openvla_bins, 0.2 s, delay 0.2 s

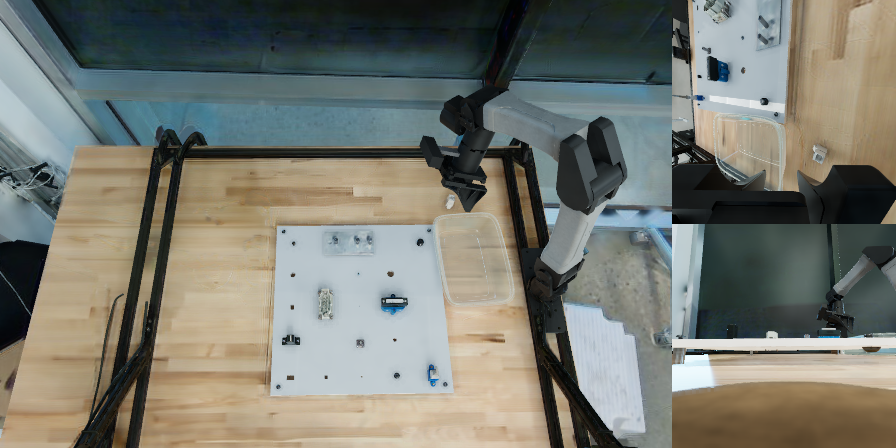R 303 -52 1062, -23 77 60, -7 -62 78, 46. Camera 1040, 1 -40 -92

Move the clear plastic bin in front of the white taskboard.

129 137 133 128 129 127 157
